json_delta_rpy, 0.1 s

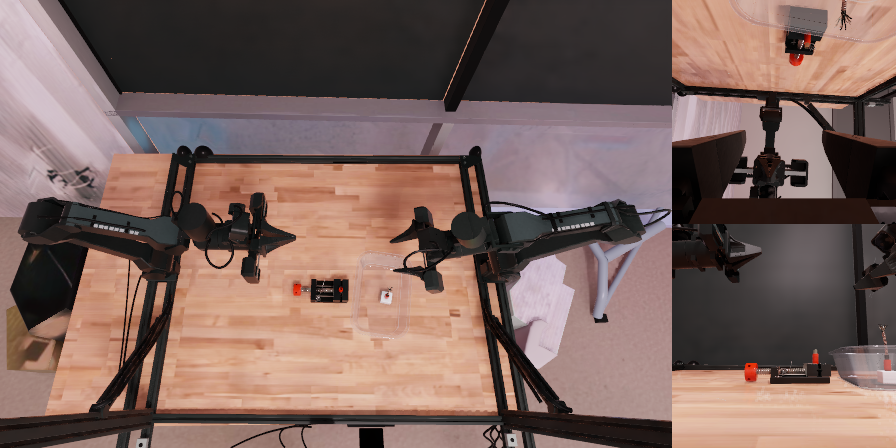R 302 21 208, 86 3 -50, -6 100 -5, 64. Camera 479 314 1043, -4 -40 -91, -100 0 4

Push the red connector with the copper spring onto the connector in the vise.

{"arm": {"position": {"x": -10.5, "y": 7.2, "z": -13.9}, "rotation": {"roll": -0.6, "pitch": 4.7, "yaw": 1.3}, "grip": 0.67}}
